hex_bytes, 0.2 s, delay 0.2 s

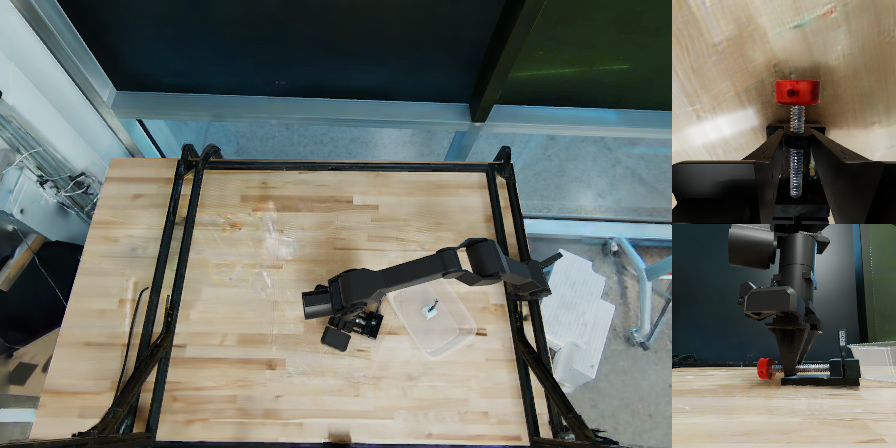R 24 1013 223, -7 100 2, 36 0 93, 20. Camera 1038, 0 91 42, 100 0 0

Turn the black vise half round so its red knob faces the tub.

8077F37E7805809800FFF
